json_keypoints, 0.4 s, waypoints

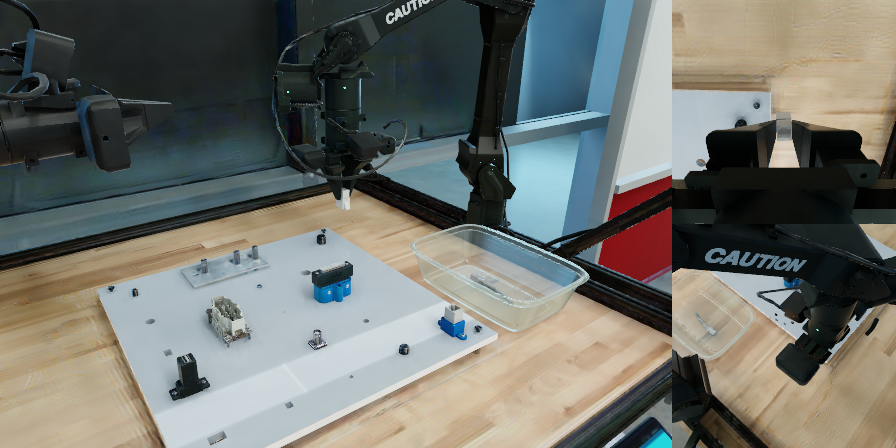R 223 -130 97, 0 0 -100, -100 -1 0, 15. Camera 696 548 396, -52 -76 -40, -83 56 0
{"arm": {"points": [222.5, -130.2, 217.4, 240.3, -129.9, 97.4, 204.9, -130.3, 97.4]}}

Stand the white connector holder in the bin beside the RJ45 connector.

{"arm": {"points": [186.3, 26.4, 228.6, 196.2, 26.5, 108.6, 176.2, 26.8, 108.6]}}
